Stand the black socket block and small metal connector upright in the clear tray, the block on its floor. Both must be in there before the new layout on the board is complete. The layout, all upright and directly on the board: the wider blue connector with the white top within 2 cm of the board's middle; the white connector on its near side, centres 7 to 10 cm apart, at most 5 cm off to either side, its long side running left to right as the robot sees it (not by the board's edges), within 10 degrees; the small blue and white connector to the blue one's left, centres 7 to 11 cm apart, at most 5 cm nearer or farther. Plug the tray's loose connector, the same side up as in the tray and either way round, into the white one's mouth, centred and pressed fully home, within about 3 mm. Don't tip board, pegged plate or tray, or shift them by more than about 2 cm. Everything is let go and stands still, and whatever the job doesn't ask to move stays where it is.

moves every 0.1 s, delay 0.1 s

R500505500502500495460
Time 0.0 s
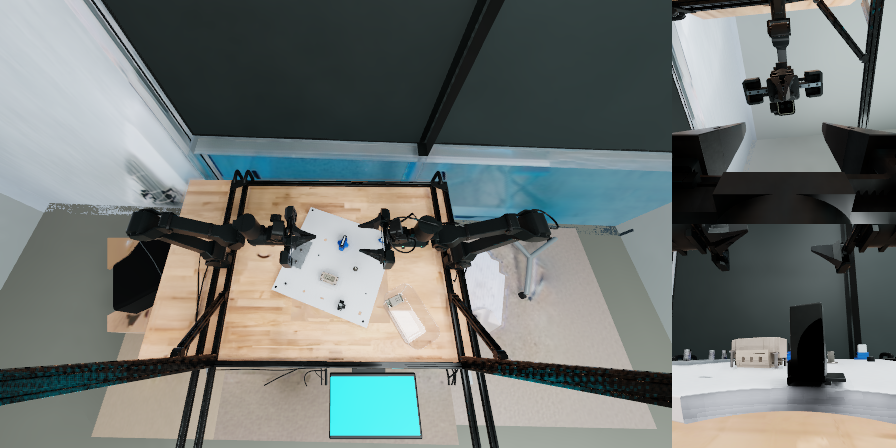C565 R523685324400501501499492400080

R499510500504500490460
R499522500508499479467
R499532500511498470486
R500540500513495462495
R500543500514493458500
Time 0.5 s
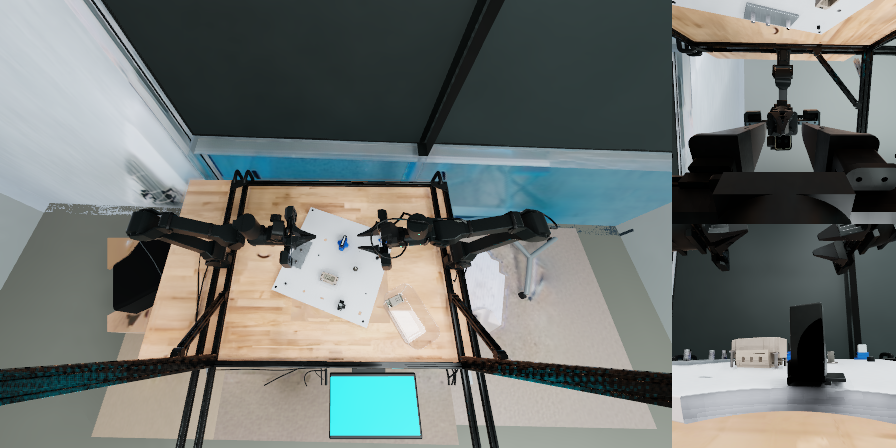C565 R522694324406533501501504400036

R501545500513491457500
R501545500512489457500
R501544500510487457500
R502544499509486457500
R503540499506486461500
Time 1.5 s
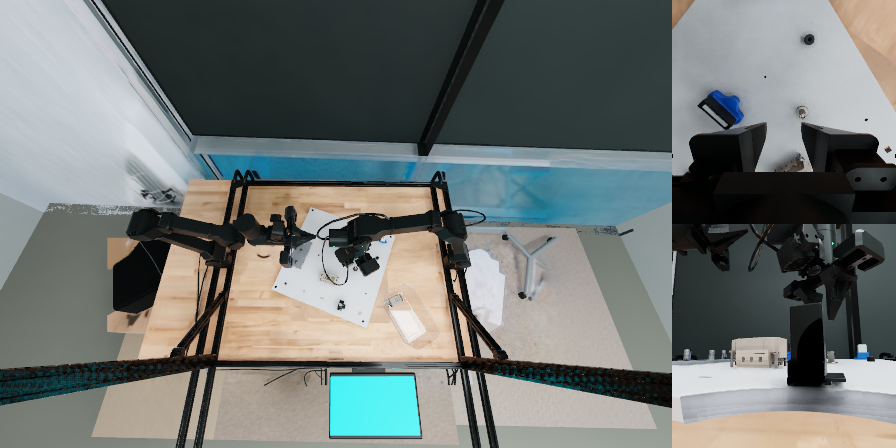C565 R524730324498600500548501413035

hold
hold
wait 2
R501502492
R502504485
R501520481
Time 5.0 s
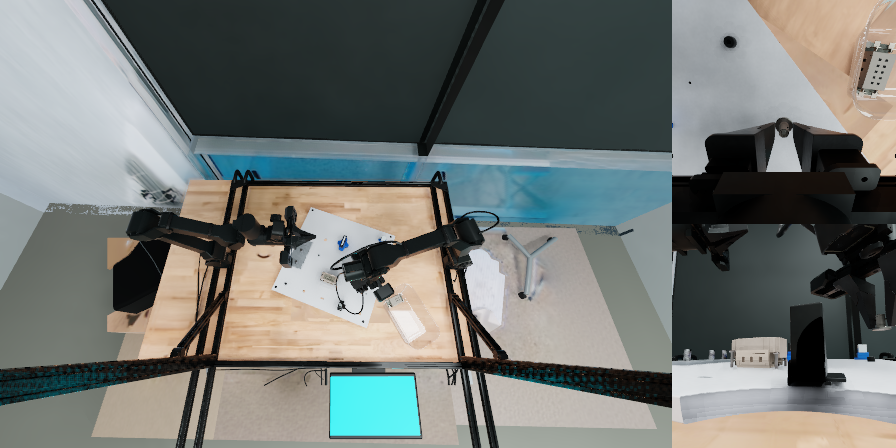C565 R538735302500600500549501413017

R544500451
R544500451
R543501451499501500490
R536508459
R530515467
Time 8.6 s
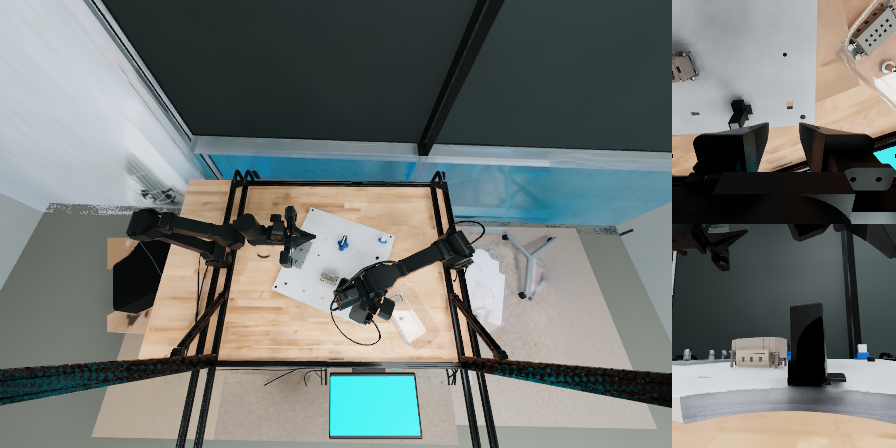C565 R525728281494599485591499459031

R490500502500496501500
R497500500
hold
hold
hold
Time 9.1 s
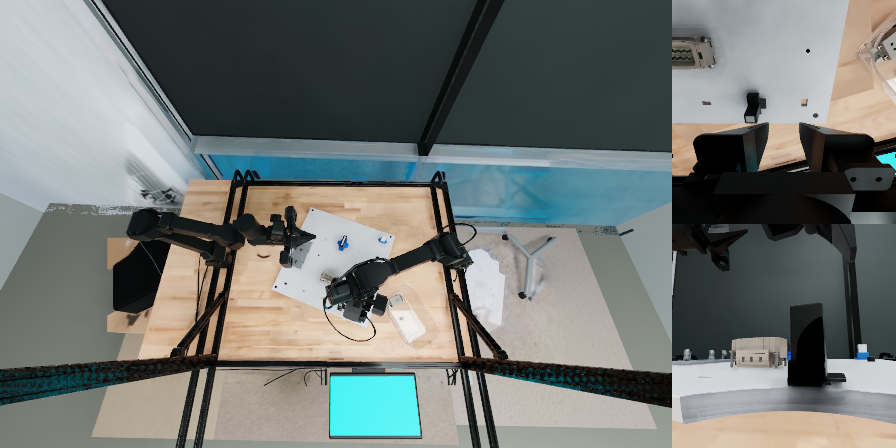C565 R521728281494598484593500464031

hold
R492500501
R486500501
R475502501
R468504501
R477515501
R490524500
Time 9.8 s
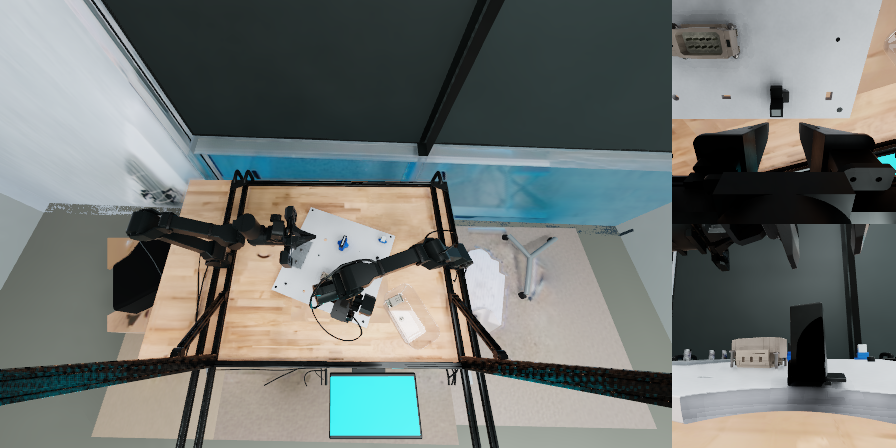C565 R511730282494598484593500464031

R497527500
R499522499
R500514500
R500509501
R500503500500500501468
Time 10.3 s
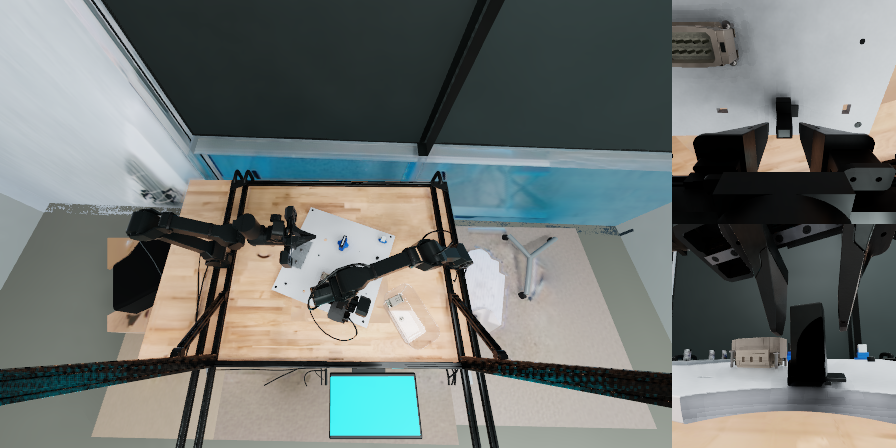C565 R509740282494599484593500464031

R500501500500500500468
R500500499500500500480
R500500500500500500485
R500500500500500500485
R500500500500500500485
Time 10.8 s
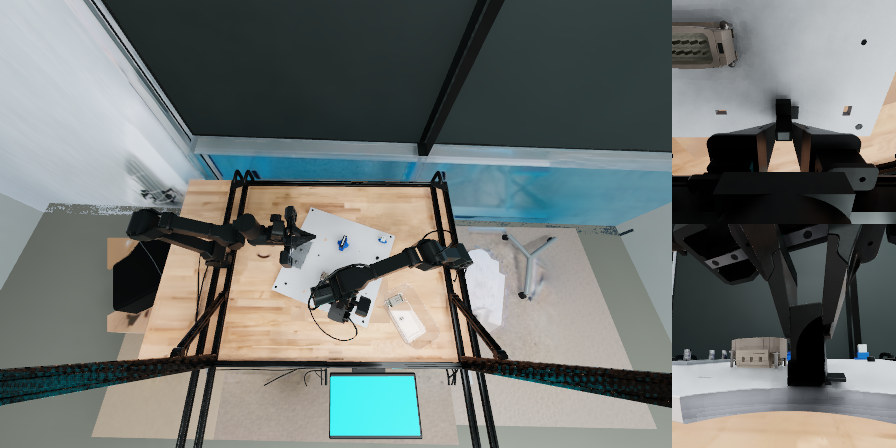C565 R509741282494598484593500464016

R500495500
R500489501
R501478500
R501470500
R501475500
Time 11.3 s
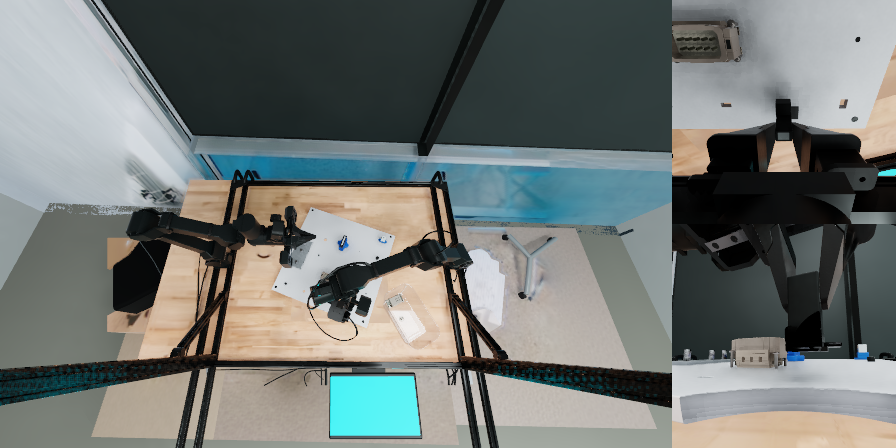C565 R509735282493598484593500464016

R500483500
R500493500
R500498500
hold
hold
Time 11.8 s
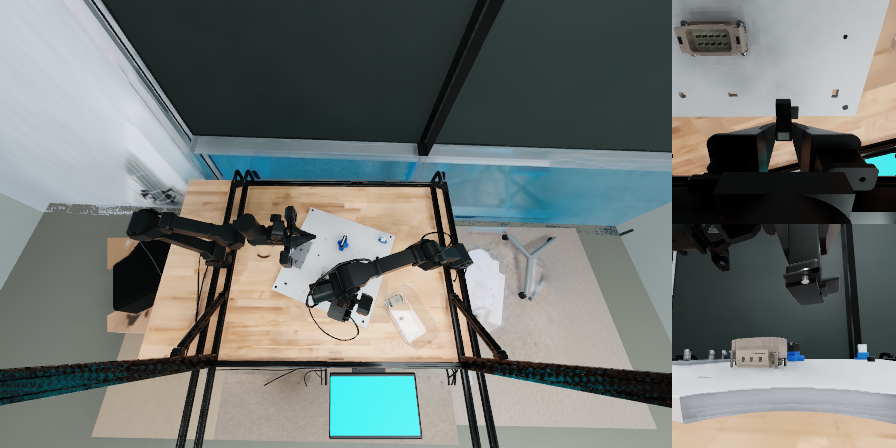C565 R509729282494598484593500464016

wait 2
R508500497
R515500495
R533502489
R547502485
R559502481
R565502480
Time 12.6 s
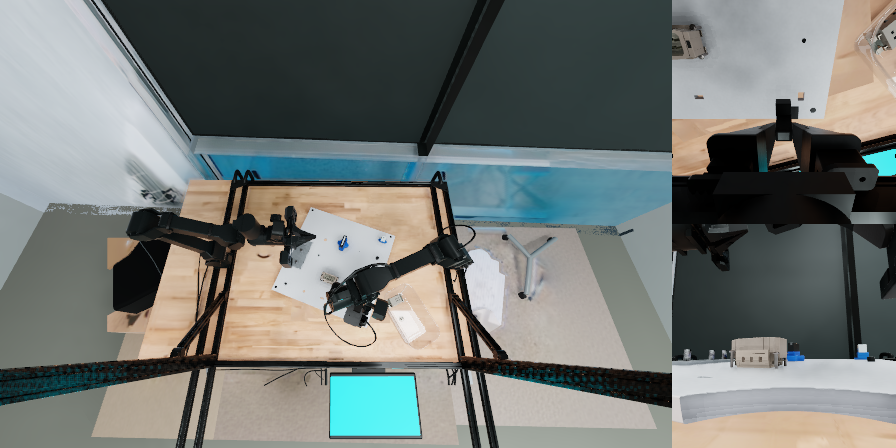C565 R524729277494598484593500464016

R567501480
R568501479499500499490
R567501480
R568501479
R559508482
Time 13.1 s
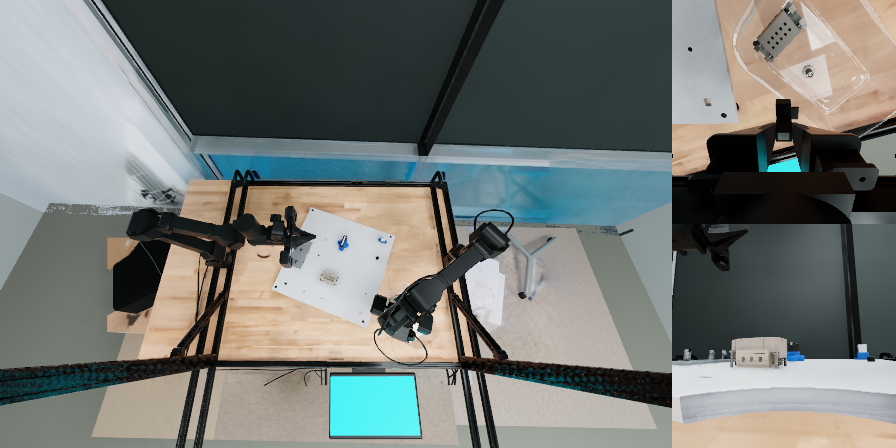C565 R558729267494598483593499464016

R550514485
R528528492
R512538496
R502536500
R501528500
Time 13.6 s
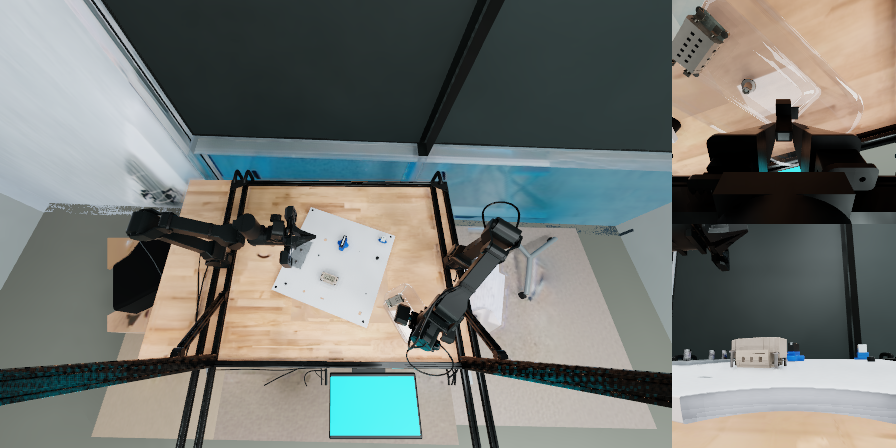C565 R575740262494598484593500464016

R500517500
R501511501
R500504500500500500515
R500502500500500500515
R500501500500500500513
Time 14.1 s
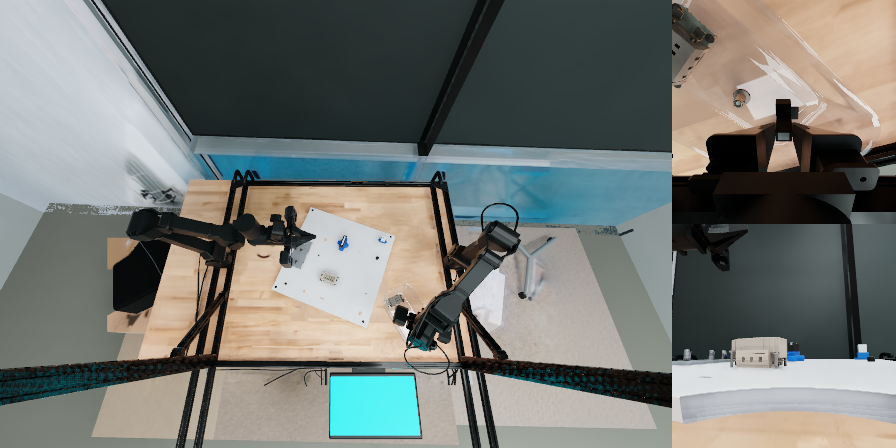C565 R575747262494598483593500464022

hold
hold
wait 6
R500493500
R500488501
R498474502
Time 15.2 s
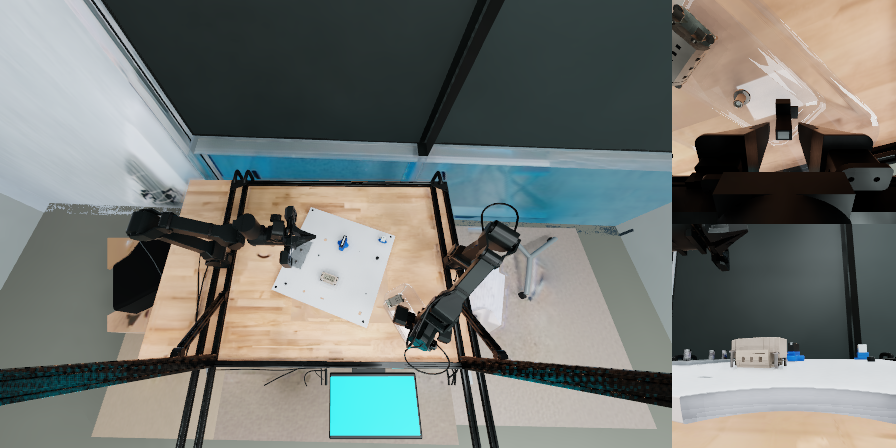C565 R575746262494598484593500464029

R497464503
R487468516498500501500
R479479529497499502500
R468490541496499503500
R464496548495500502500
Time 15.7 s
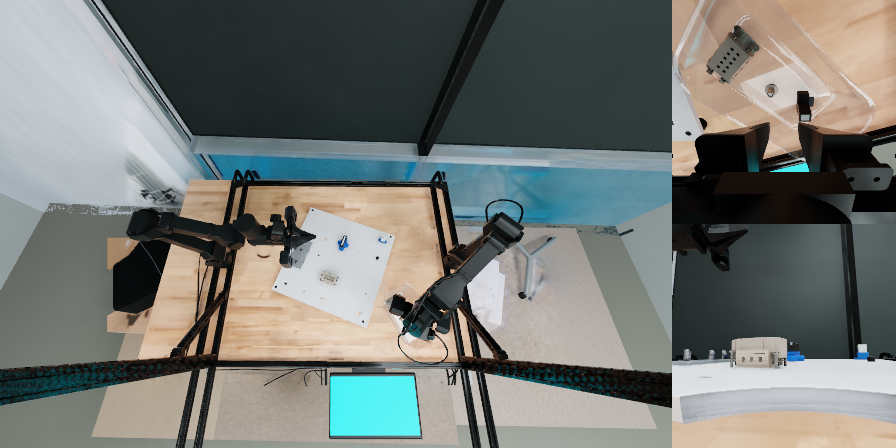C565 R568733270492598481593500464029

R460500552495500502500
R461500552494499503500
R460499552494500503500
R460498551494500503500
R460498552495500503500
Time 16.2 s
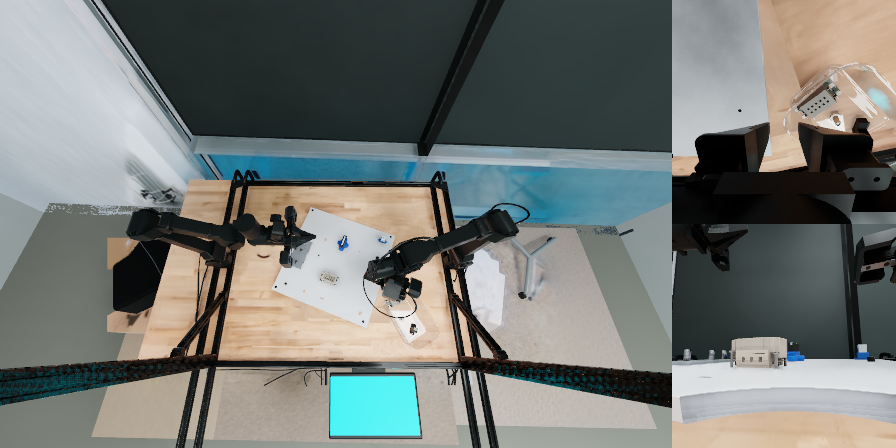C565 R548733296488595471593500463029

R461498552495499503500
R460499552495499503500
R460499552494500503500
R461498552494500503500
R461498552495500502500
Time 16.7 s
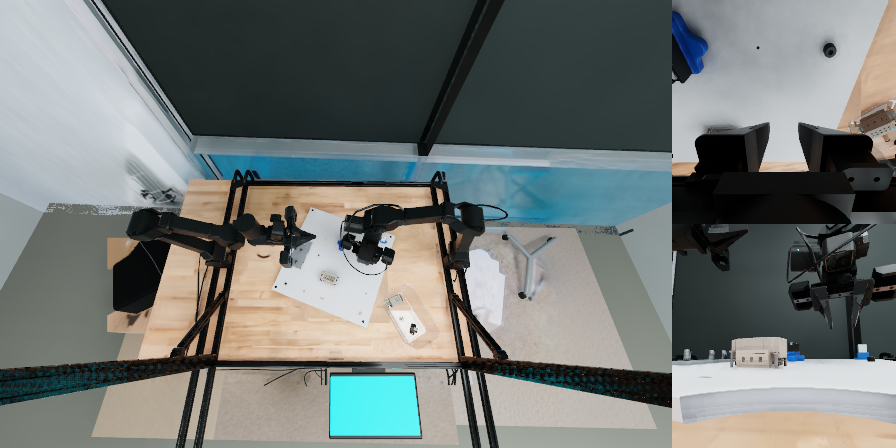C565 R528733321484591461593501463029

R464497546495499502500
R468498541496499502500
R478498528497500502500
R486498518
R494499507
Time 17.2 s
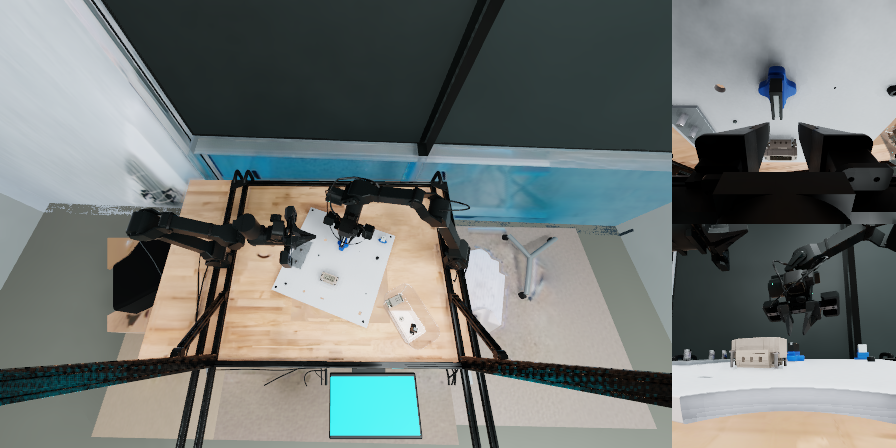C565 R513733341481587454593501463029

R498500503
hold
hold
hold
R499505499
R499511499
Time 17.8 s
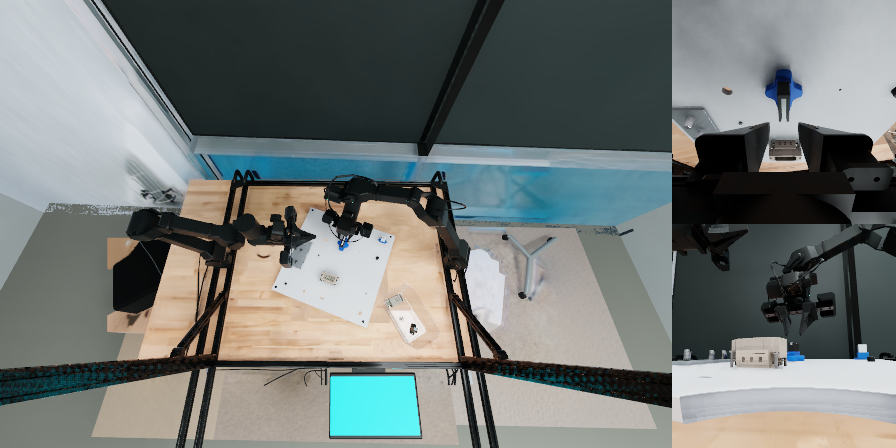C565 R512733342481587454593500463029

R500516499
R500517500
R500512500
R499507500
R499503500499500500470
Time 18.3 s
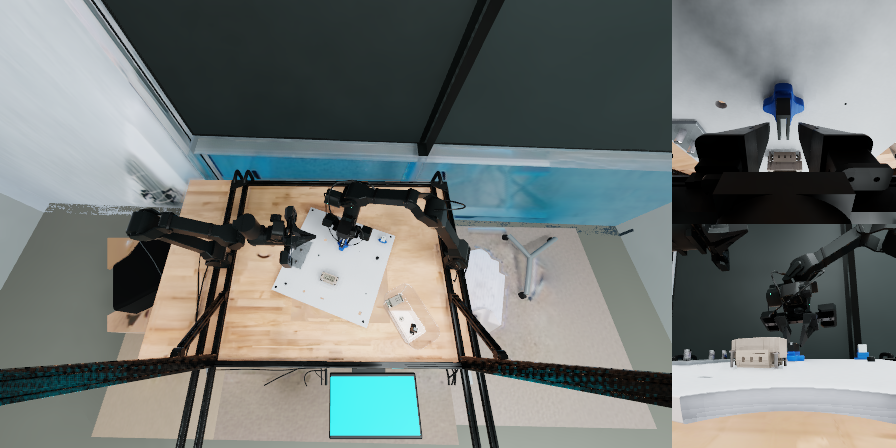C565 R512739342481587454593501463029

R500502500499500500470
R500500500500499500482
R500500500500500500488
R500500500500500500488
R500500500500500500488
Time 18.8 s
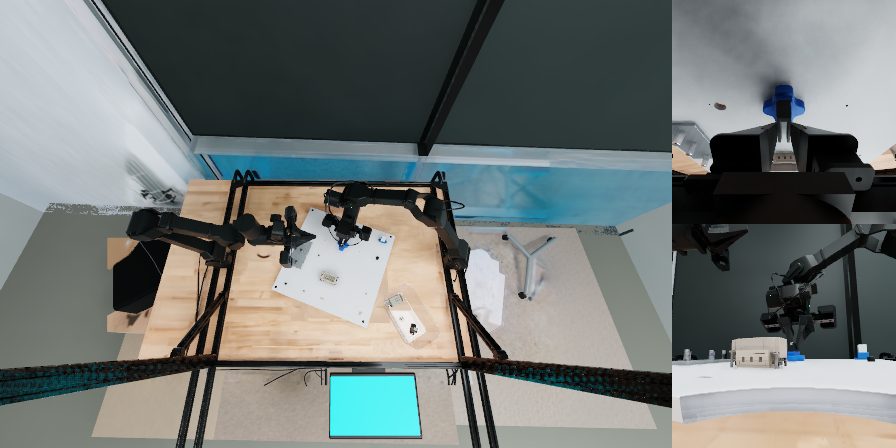C565 R512740342482587453593500464012

R500494500
R501488500
R500485501
R500485501
R500492500
R500497499
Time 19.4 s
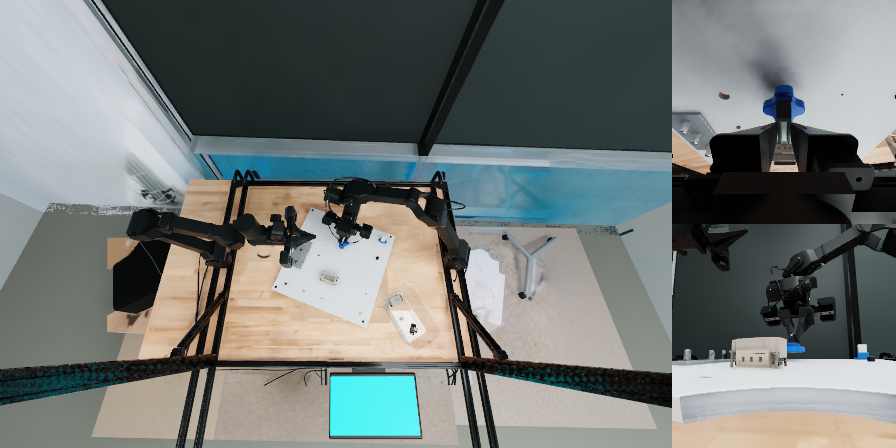C565 R512735342482587453593500464012

hold
hold
R498500495
R496500490
R491500476
R487501466
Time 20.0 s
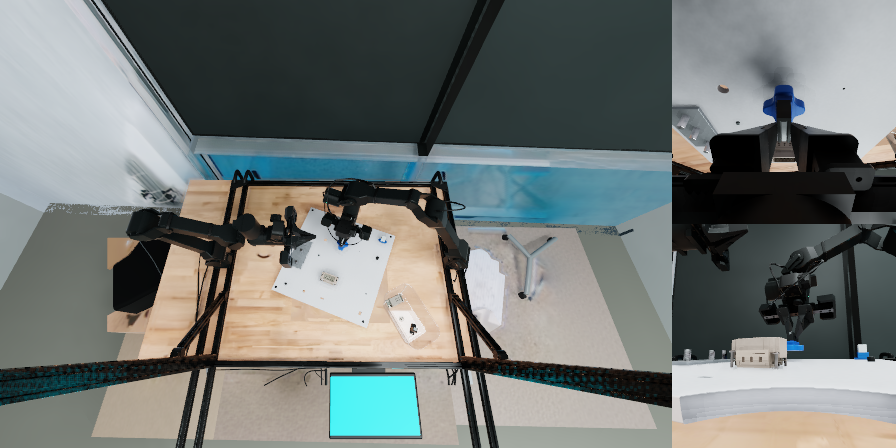C565 R511734339482587453593500464012

R485504463
R486506466
R491510479
R495512489
R499511497
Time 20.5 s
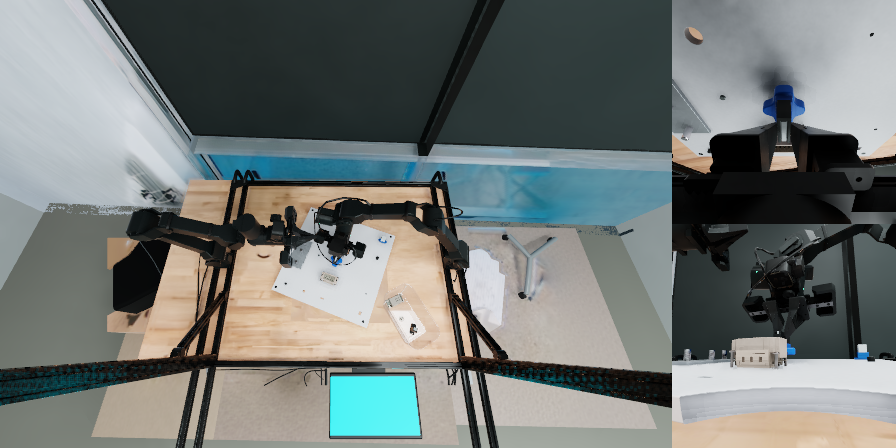C565 R505737324482587454593500464012

R500508499
R500503500500500500515
R500501500500500500515
R500500500500500500513
hold
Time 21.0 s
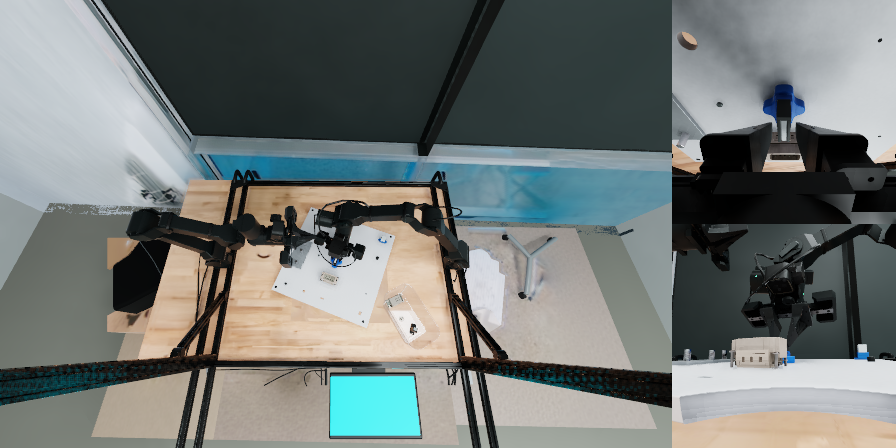C565 R505740324482587454593501464025

hold
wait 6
R500492500
R500484500
R503477499500503498500
R505476498501507497500
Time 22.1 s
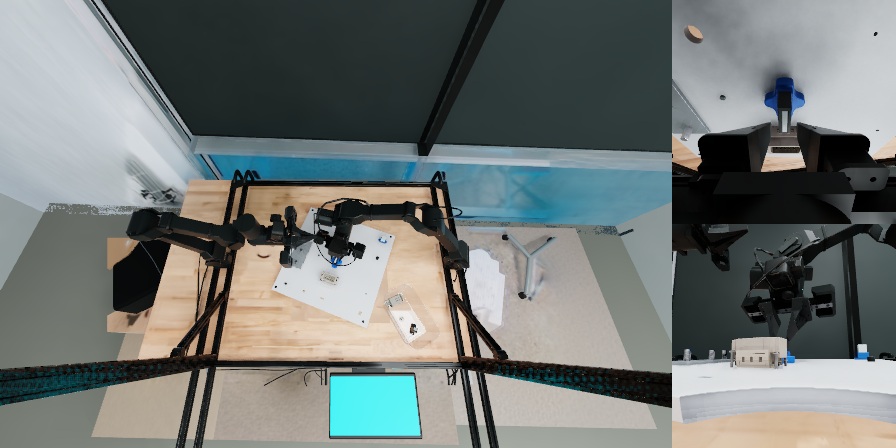C565 R505736324482587454593500463026

R511484495503518492500
R517492493504528488500
R521499491505537485500
R520500491506540485500
R513501490506543487525
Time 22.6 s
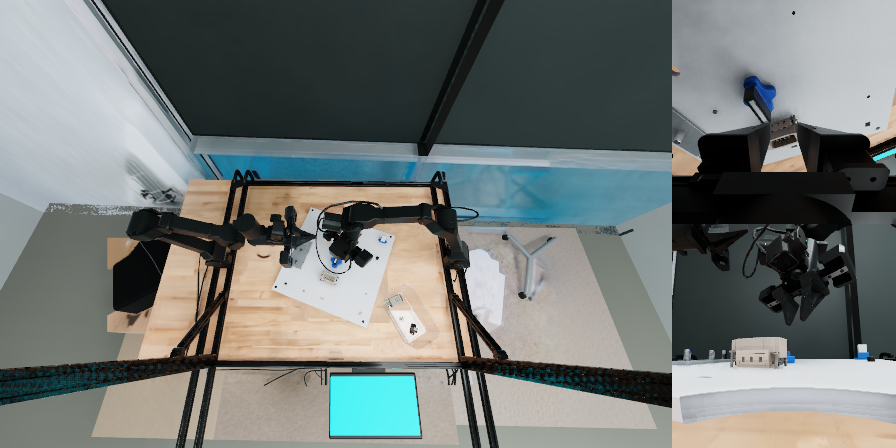C565 R512730321482593468568489428026

R507500490506543490525
R501500491506544493516
R498500491506545494500
R494499491506541496500
R492499493506538498500
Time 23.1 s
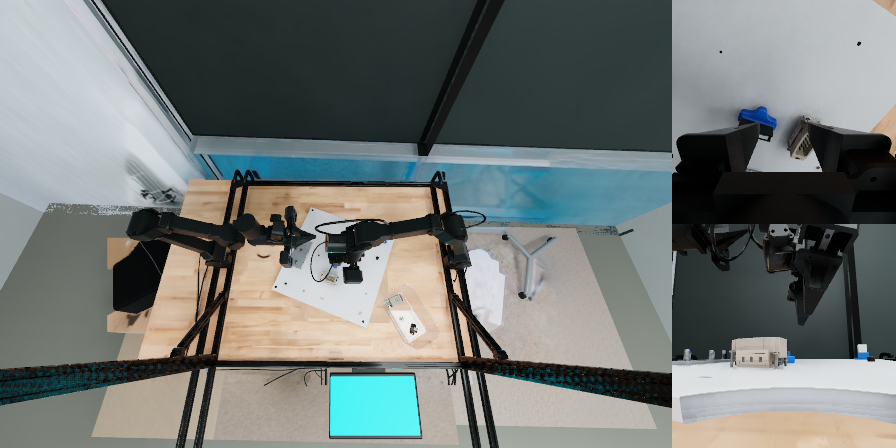C565 R514730316483598495498494400050

R493500495504527500500
R495500497503518501500
R497500499501507500500
hold
hold
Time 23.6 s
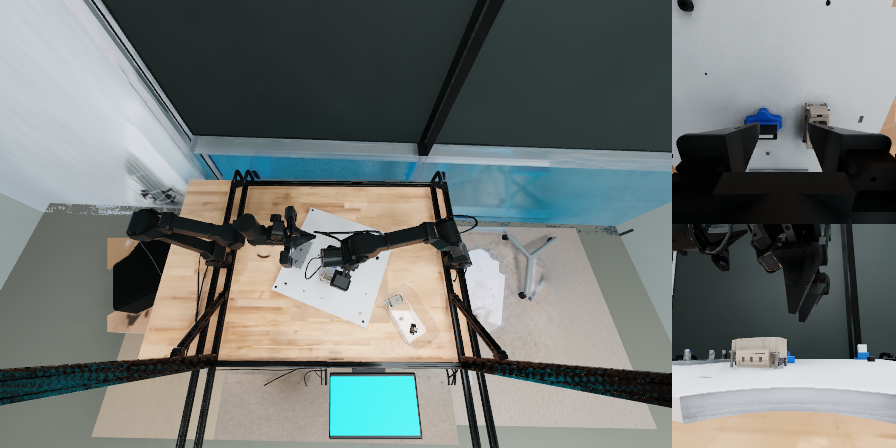C565 R512730314484598507464501407050

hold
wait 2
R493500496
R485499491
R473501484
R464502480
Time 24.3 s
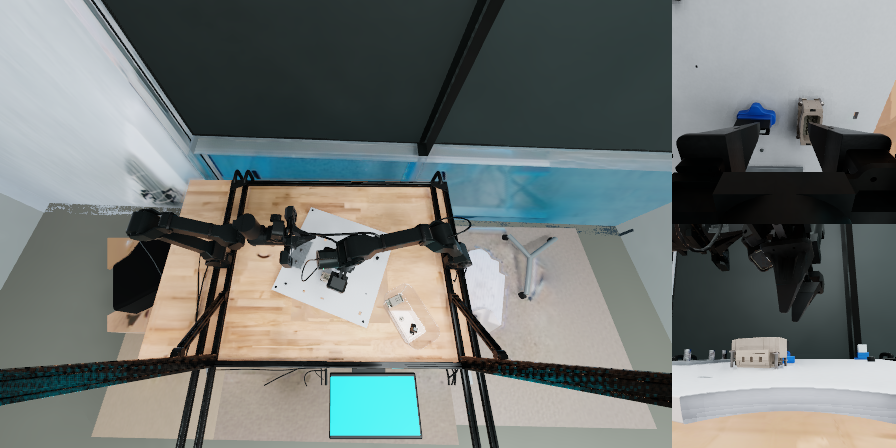C565 R508730311484598507465501406050

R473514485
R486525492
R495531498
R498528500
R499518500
